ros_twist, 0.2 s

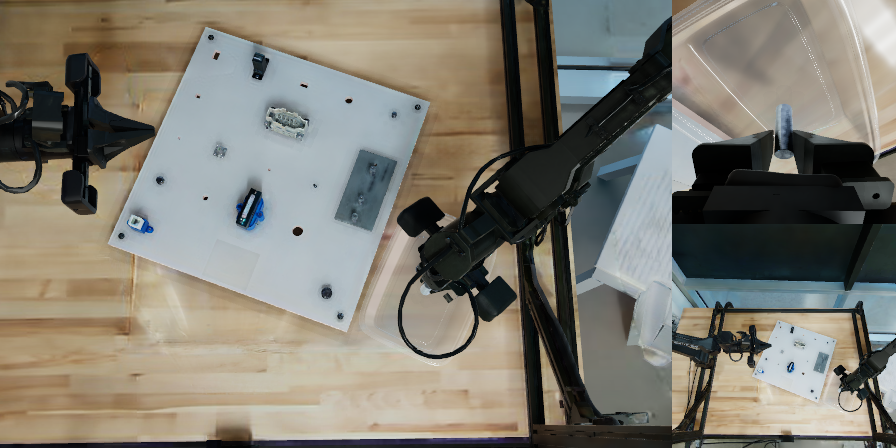R 180 141 68, 38 31 -87, -62 79 1, 16. Camera 327 327 1137, -1 -25 -97, -100 3 0

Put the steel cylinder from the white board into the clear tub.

twist: {linear: {x: 0.002, y: -0.001, z: -0.074}, angular: {x: 0.00, y: 0.00, z: -0.02}}
gripper: {position: 0.000}
